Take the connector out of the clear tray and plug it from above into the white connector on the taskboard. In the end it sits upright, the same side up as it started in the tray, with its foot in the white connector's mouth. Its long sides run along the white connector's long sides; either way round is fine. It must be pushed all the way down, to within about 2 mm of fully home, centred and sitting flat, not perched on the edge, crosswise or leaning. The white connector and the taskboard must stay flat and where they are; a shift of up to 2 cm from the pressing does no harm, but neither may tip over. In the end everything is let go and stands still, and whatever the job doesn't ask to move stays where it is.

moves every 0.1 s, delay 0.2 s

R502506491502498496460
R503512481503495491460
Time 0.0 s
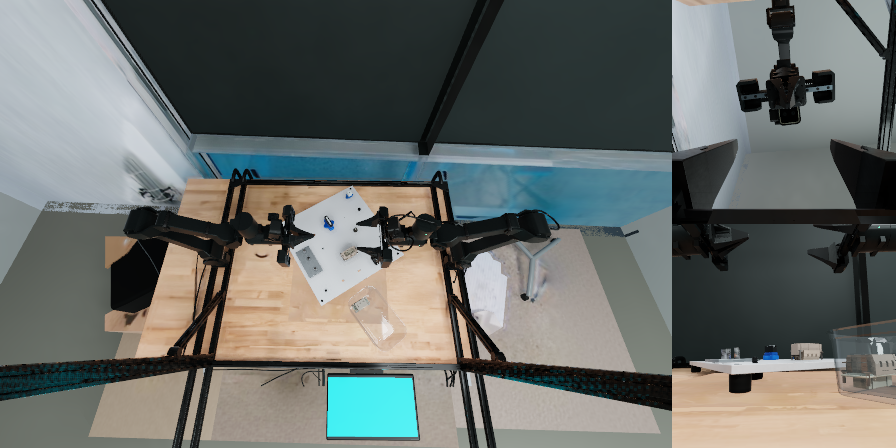C565 R520691330400502503497491400080

R504519474504493487473
R505522471505492485492
R504515480504494489500
R504517479504494489500
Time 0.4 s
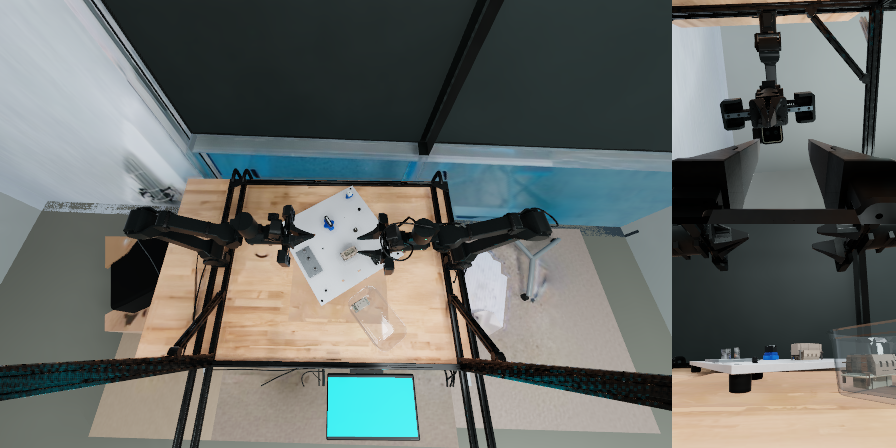C565 R521696322401515496503495400041

R505520475504493487500
R504517479503494490500
R504519480504495489500
R504522477505493487500
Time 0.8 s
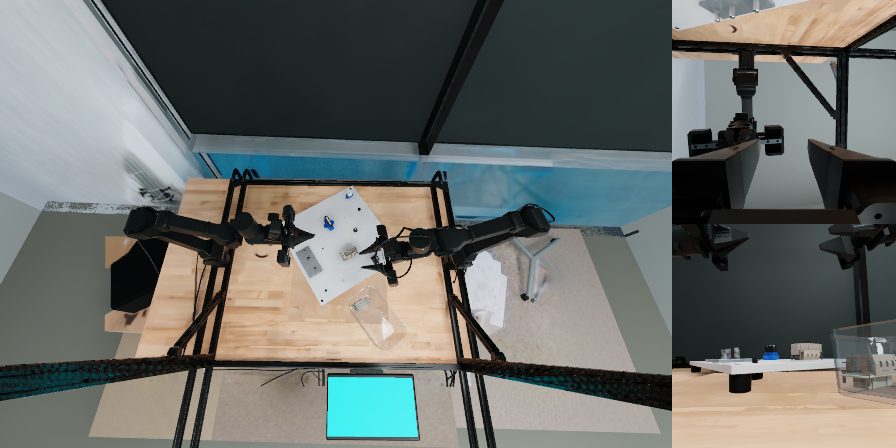C565 R523703313406531488512499401040

R504518480504494489500
R504520482503494489500
R504524478504493487500
R503519482503494490500
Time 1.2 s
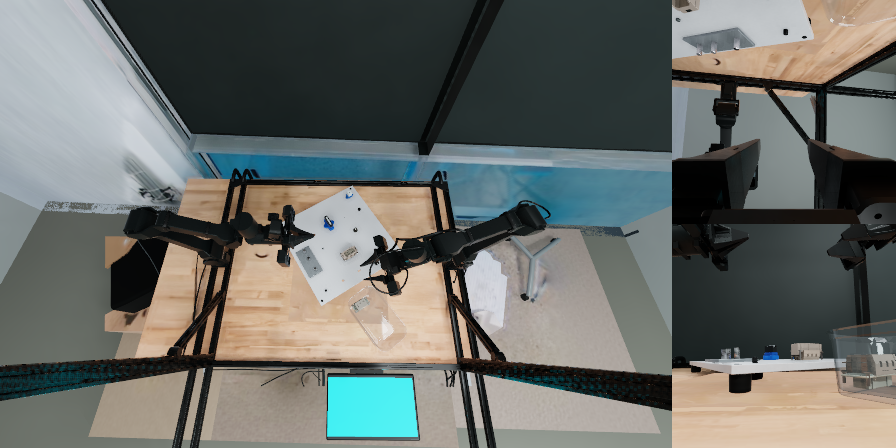C565 R525711305413546483520503402040

R503521484504495489500
R503526482504494487500
R504521484504494489500
R503523487504494489500
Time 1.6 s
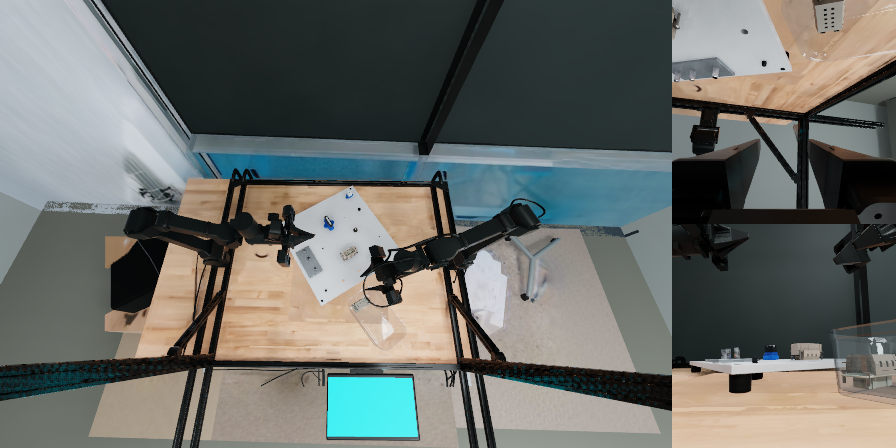C565 R526719298423560480528504404040

R503528485504493487500
R503525489503494489500
R503520491503495491500
R501520494503496492500
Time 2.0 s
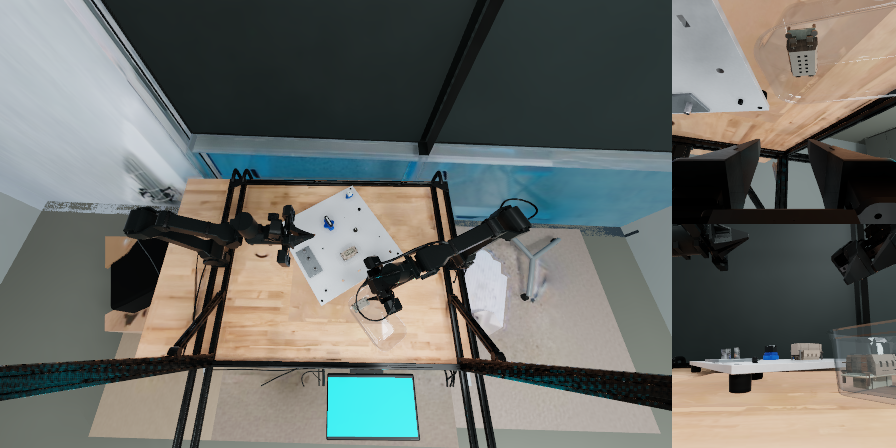C565 R528730292436573477537503407040

R502520494503496492500
R502516495502496493500
R501511497501497495500
R500509498501498496500
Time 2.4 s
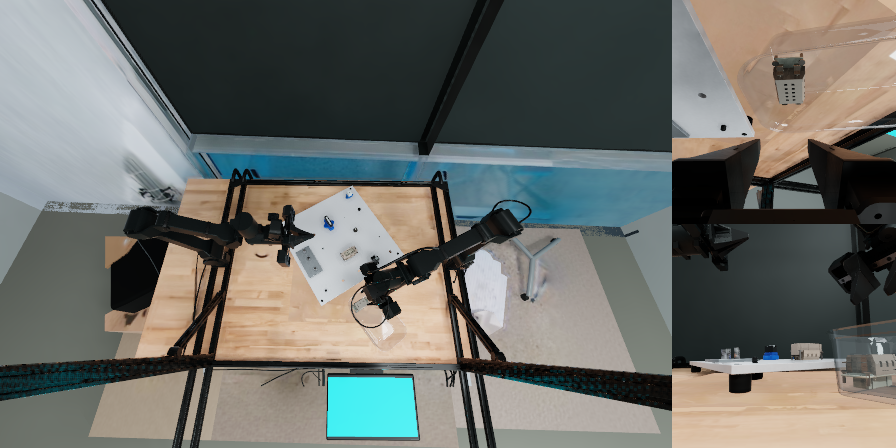C565 R529737290446581477543502410040

R501510499501498496500
R501508499501498497500
R501507499501498497500
R500507499501499497500
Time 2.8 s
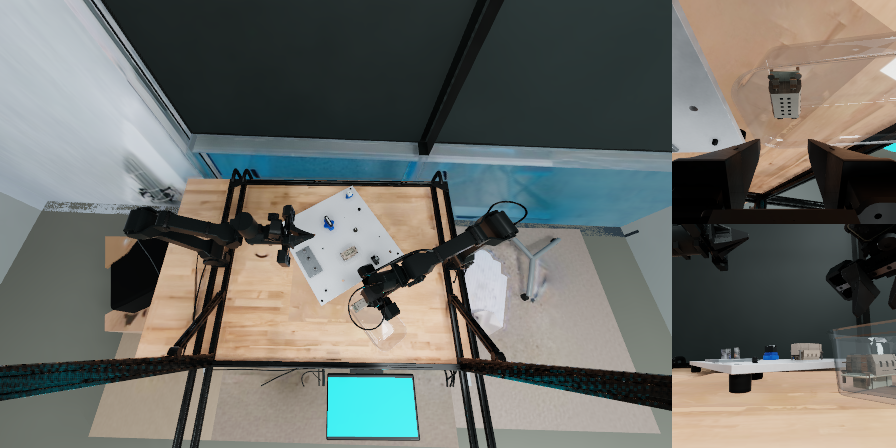C565 R529741289451584476546501411040

R500506499501499497500
R500506500
R500504500500499498500
R500503499
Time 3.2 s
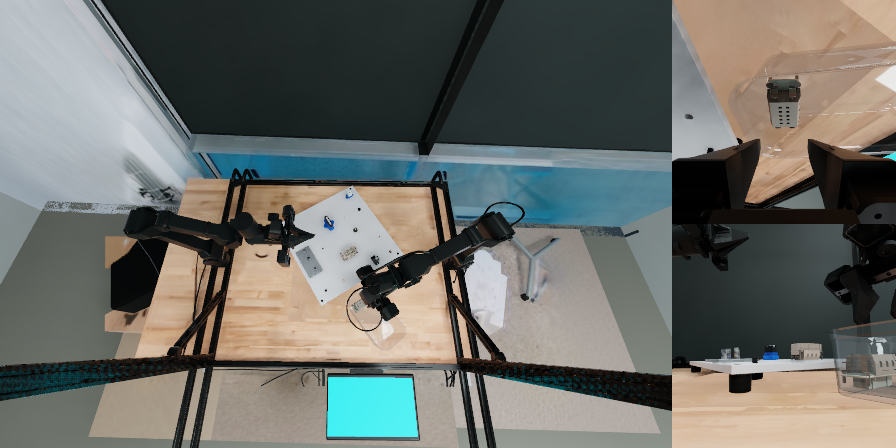C565 R529743289455586477547501412040

hold
hold
hold
hold
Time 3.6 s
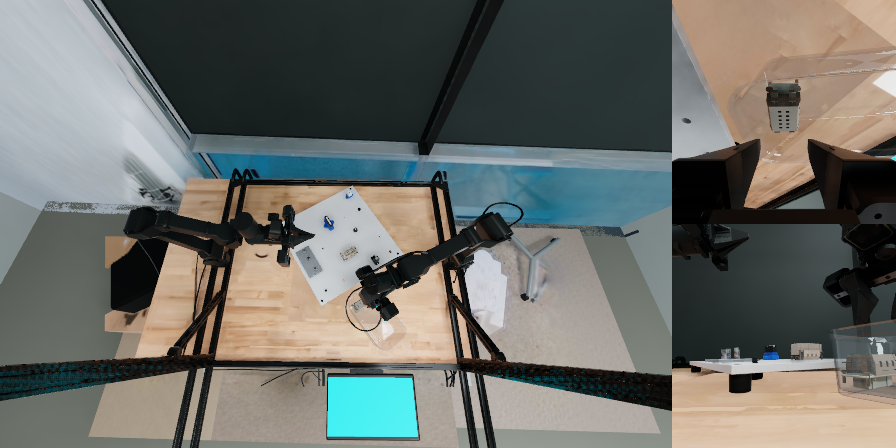C565 R529744289456587476548500412040

R499506499
R497511499
R496515499
R497514498
R498511499
R499509499
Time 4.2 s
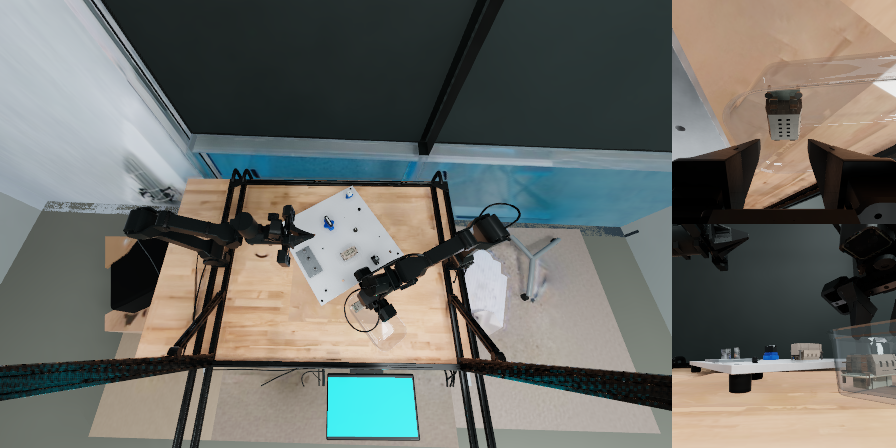C565 R528748289456587476548500412040

R499508499
R499508499
R499506499
R499506500
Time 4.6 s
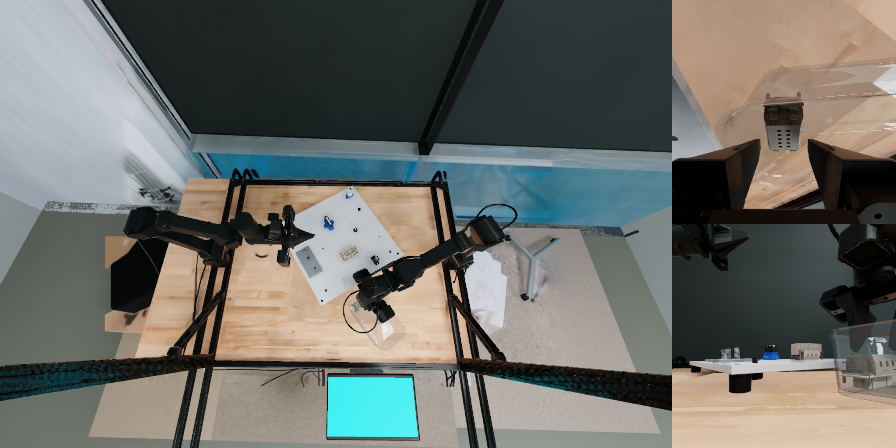C565 R527752288456587476548500412040

R499506500
R499506500
R500504500500500500460
R500502500500500500460
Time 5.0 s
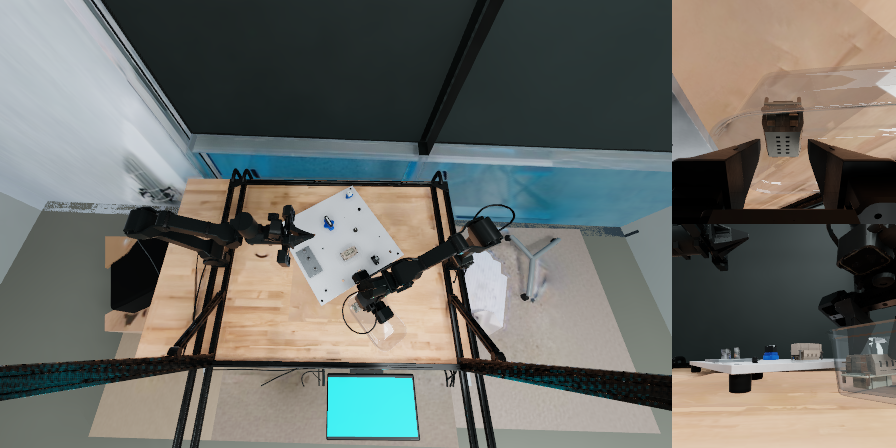C565 R527754288456587476548500413040

R501502500500500500468
R501501501500500500468
R502502501500500500468
hold
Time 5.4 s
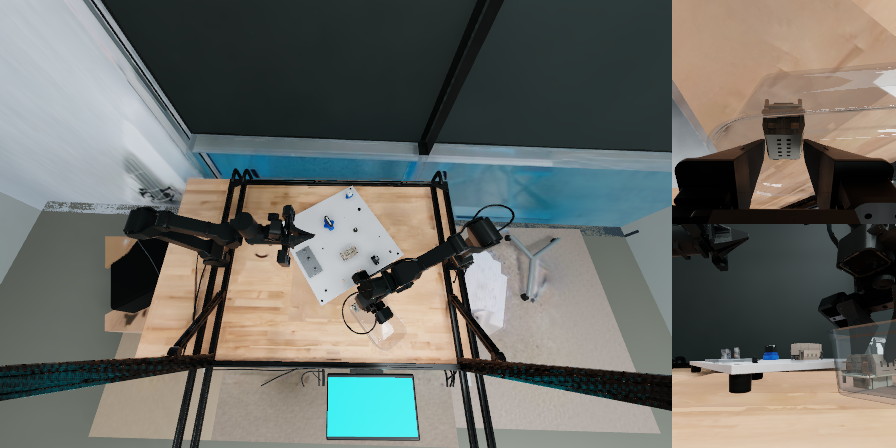C565 R526754287456586476548500413033

hold
hold
hold
hold
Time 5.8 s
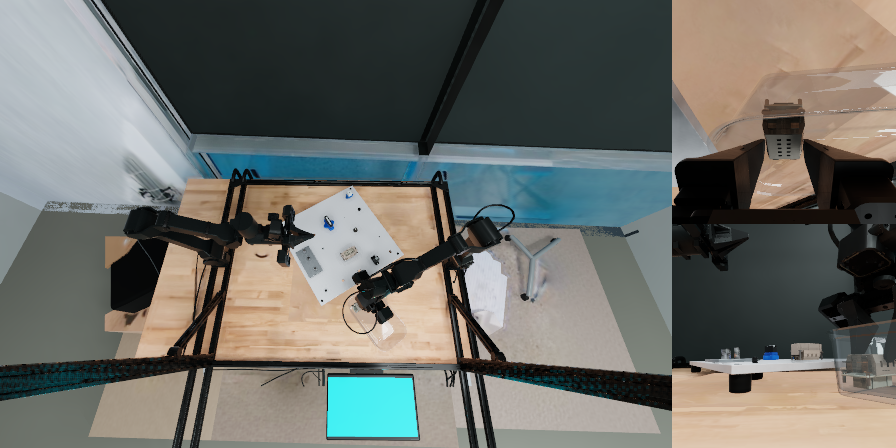C565 R526754288455586476548500413033

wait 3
R500482500
R499465500
R496451507
R495449514
R492460523
R492474529
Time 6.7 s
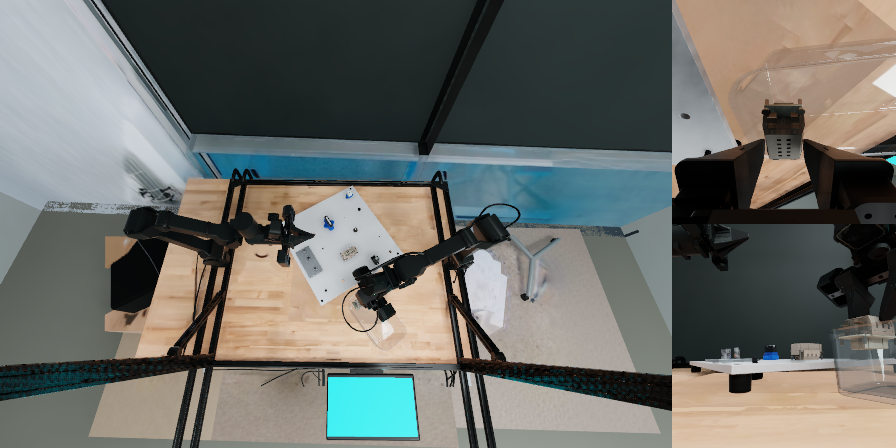C565 R526742290457587476548500412033

R492481528
R492485529
R491490533501499501490
R491493532
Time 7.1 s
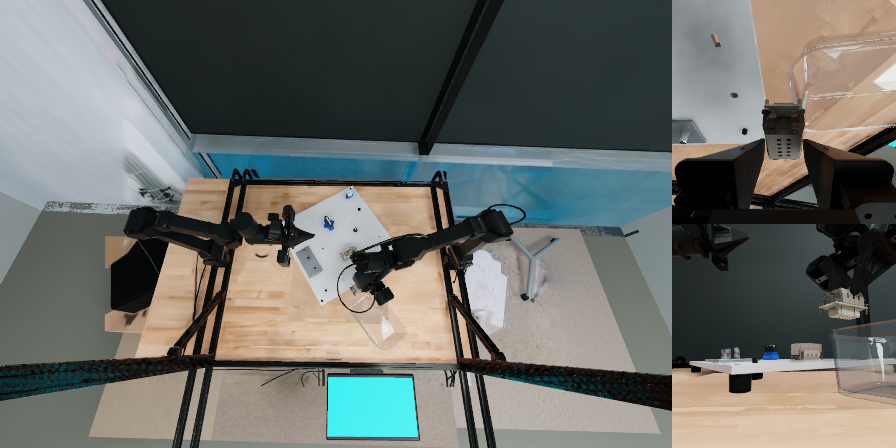C565 R524733301457587476548499412033

R491496532
R491498534
R492500534
R492502531
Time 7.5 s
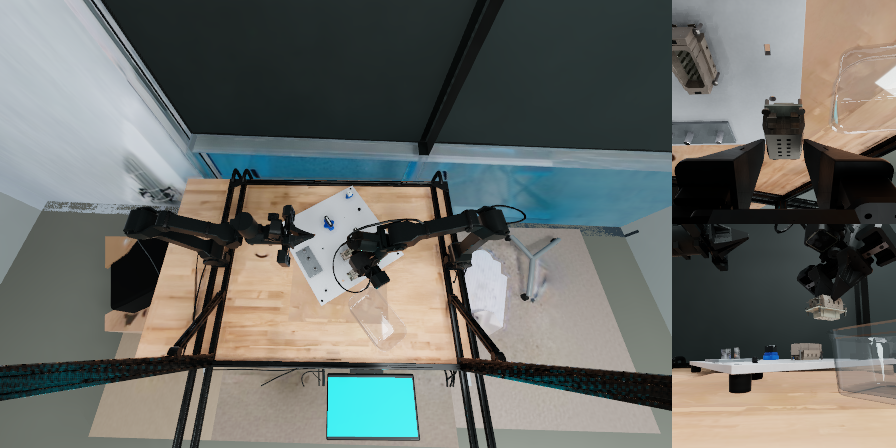C565 R521731314457587476548499412033

R492503527500499502490
R493503523
R493502520
R495500512
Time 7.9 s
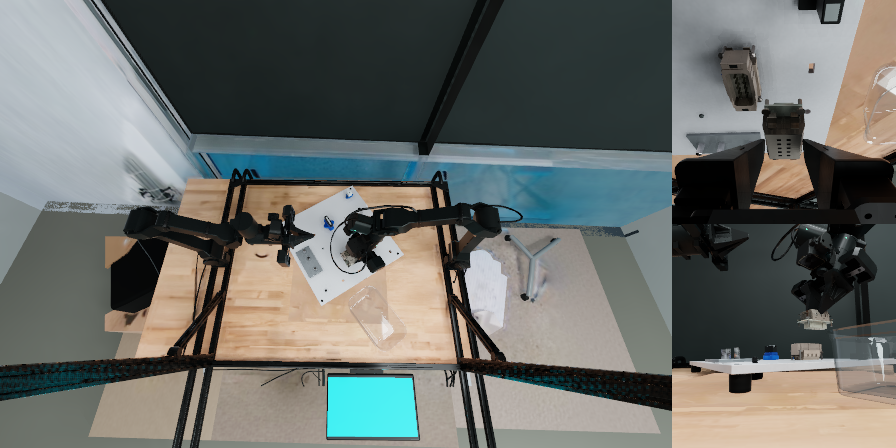C565 R519733326457587475548499413033

R496500510
R496502508
R496501508
R496500507
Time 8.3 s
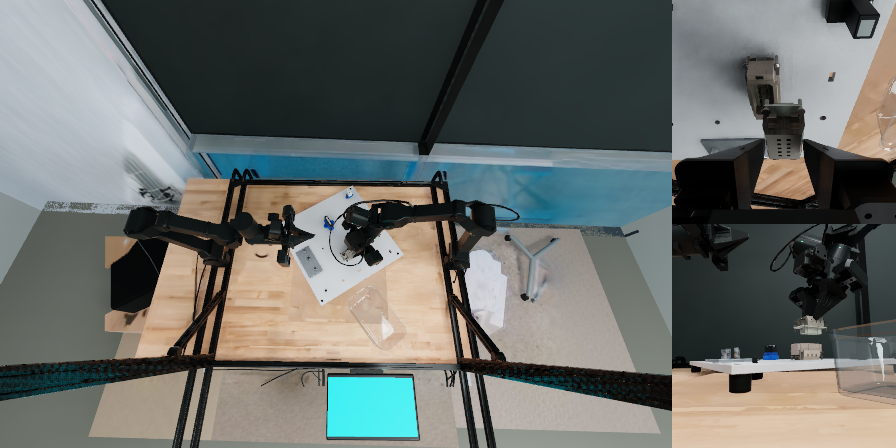C565 R518735331457587475549498413033

R496499506
R496499506
R496498506
R497499505
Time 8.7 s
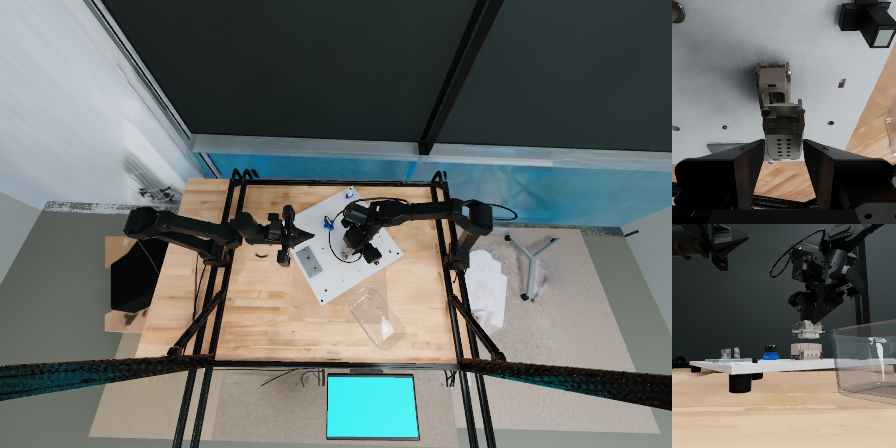C565 R517737334457587475549498413033

R498500504
R497498502
R498498501
R498497500
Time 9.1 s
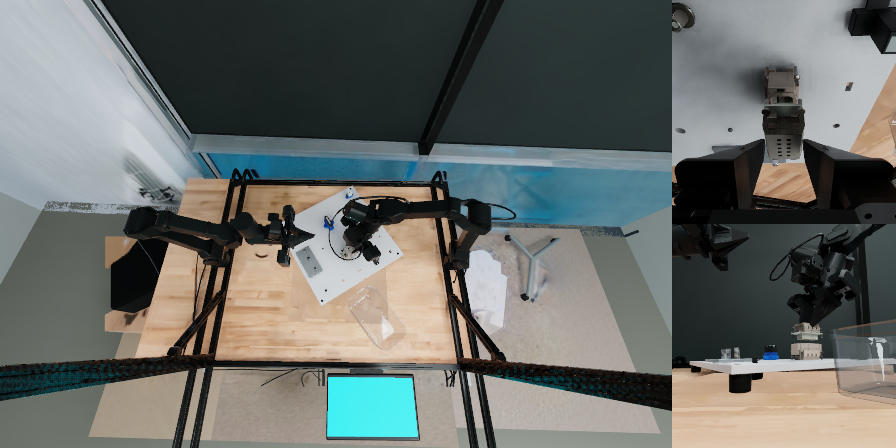C565 R517737335457587475549498413033

R498496500
R498497500
R498497500
hold
hold
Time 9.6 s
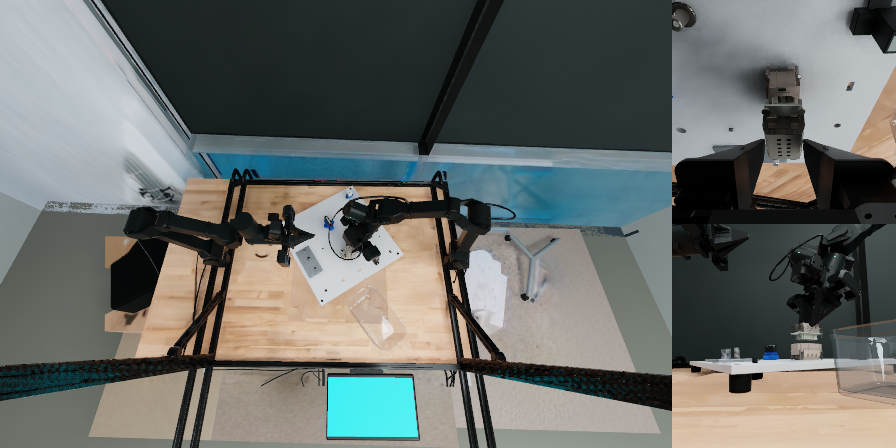C565 R517737336457587475549499413033

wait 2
R500502500
R499504500
R500506500
R500506500
R501508500
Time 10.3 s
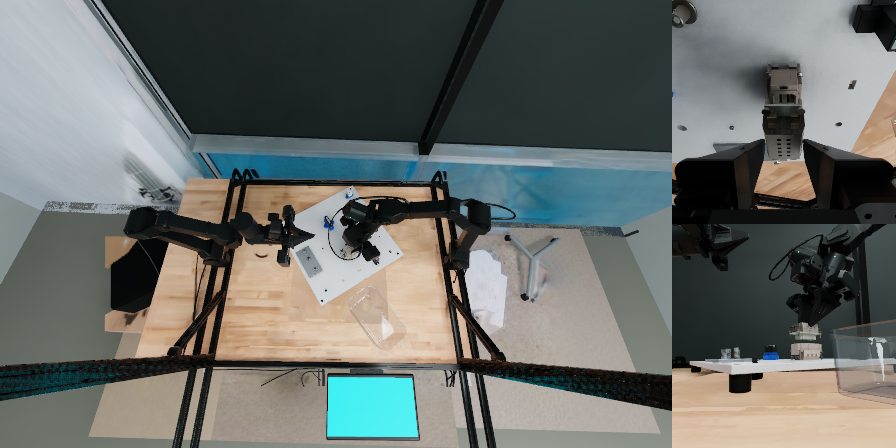C565 R516737336456586475549499413033

R500507500
R500508500
R500507500
R501507500
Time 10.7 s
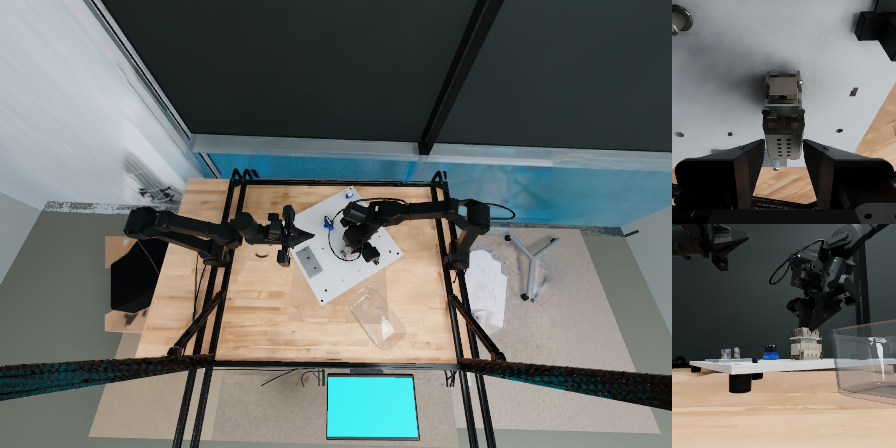C565 R516740336456586475549499413033

R500506501
R500507501
R500506499
R501504499
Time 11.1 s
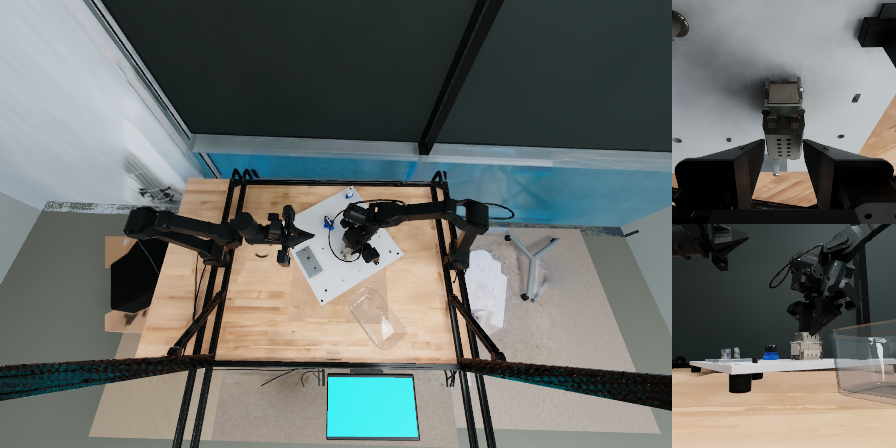C565 R516742336456586475549499413033

R502504500
R502504501
R502504500
R501503500
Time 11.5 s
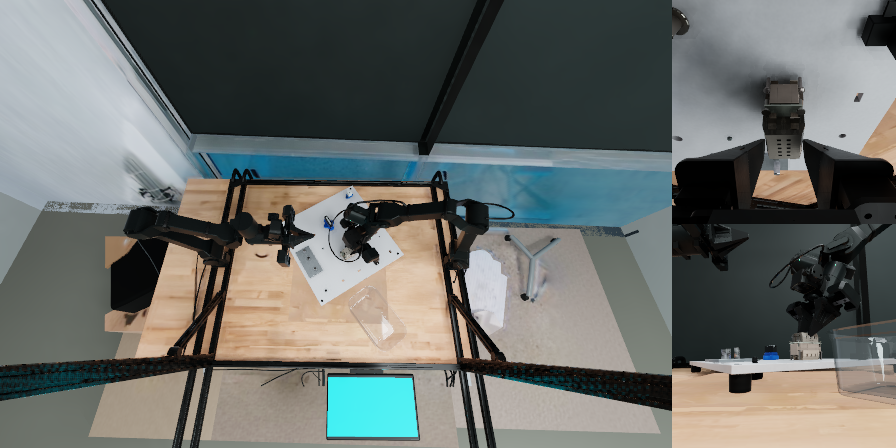C565 R516742336455586475549500413033

R501502500
R501502500
R501503500
R501502500
hold
R501502500
R501502500
R501502499
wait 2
R501502500
R501503501
R501502500
R501502500500499500516
R501502500500499500516
R501502500500500499514
hold
R499498500
hold
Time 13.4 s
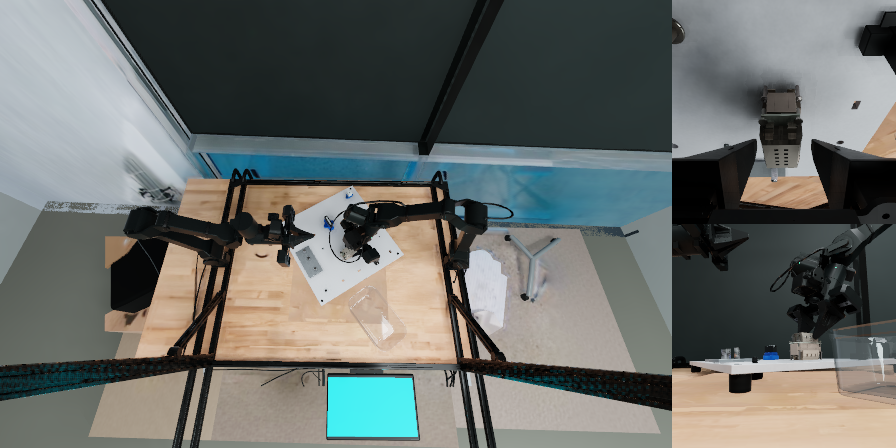C565 R517744336457586474550499413047

hold
R504485502500500500533
R508472505500500500533
R516459511500500501521
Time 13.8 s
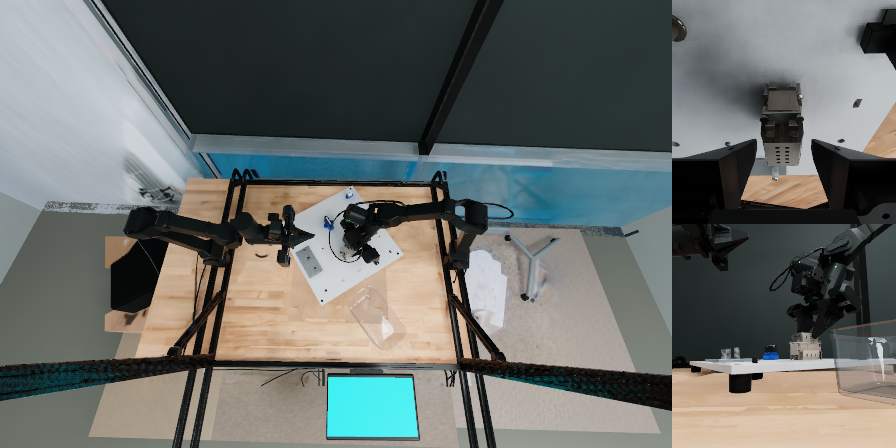C565 R517743336456586475549499413053

R524455515
R524461515
R522471513
R512486507
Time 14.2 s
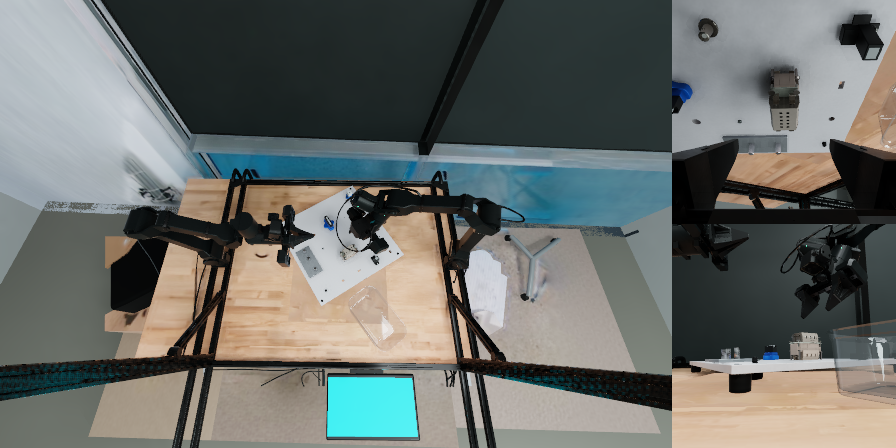C565 R524727340456586475549499413079

R503495502
hold
hold
hold
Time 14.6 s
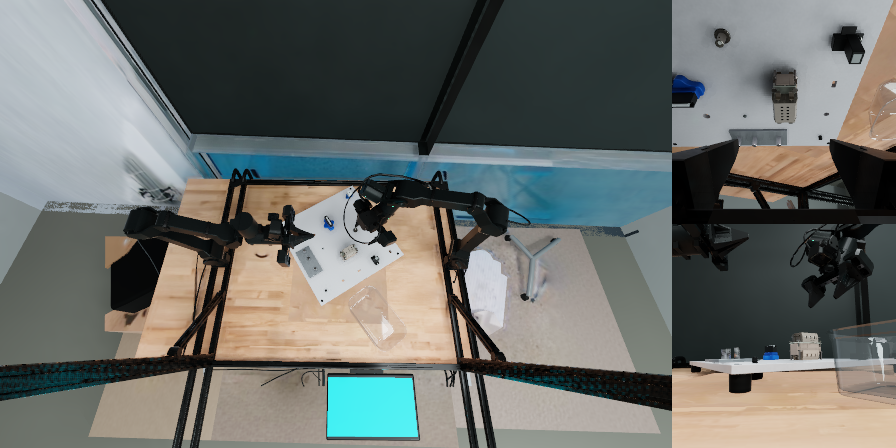C565 R528722343456586474550500413079

hold
hold
hold
hold
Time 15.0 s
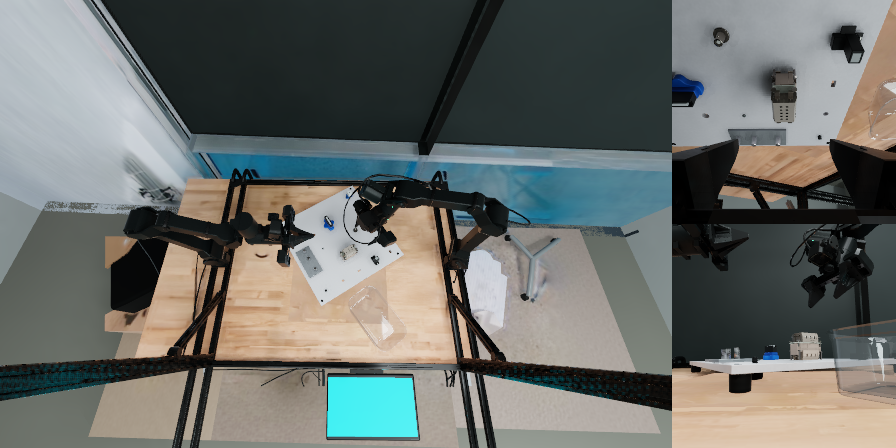C565 R528722343456586474550500413079

hold
hold
hold
hold
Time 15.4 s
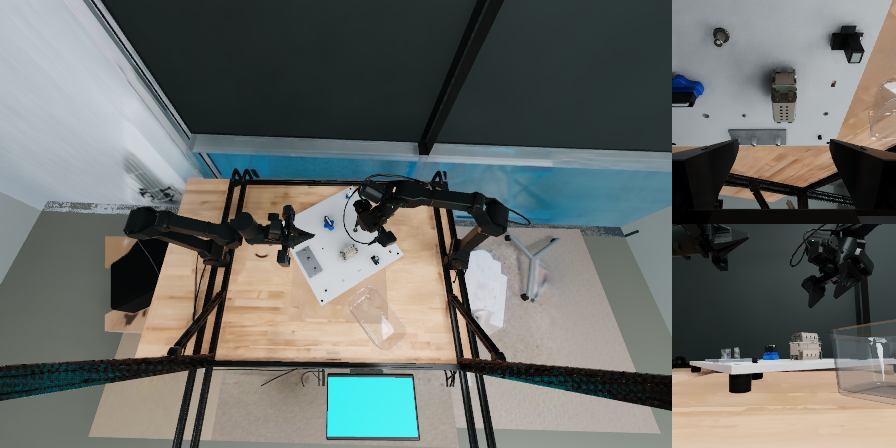C565 R528722343456586474550500413079

hold
hold
hold
hold
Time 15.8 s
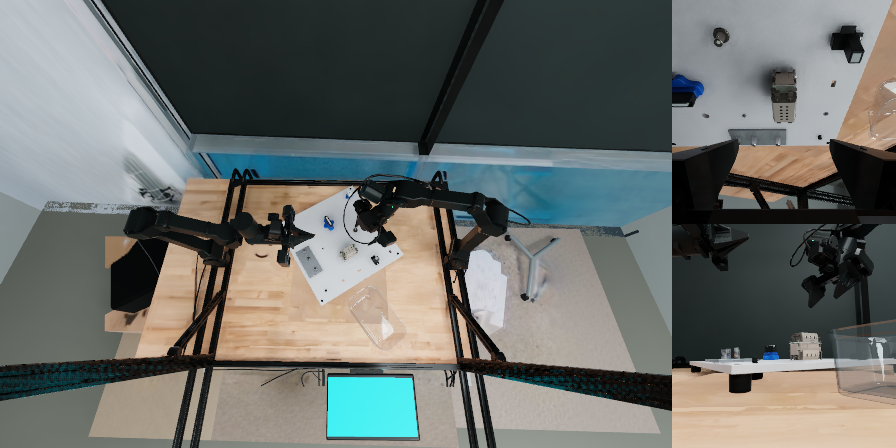C565 R528722343456586474550500413079

done
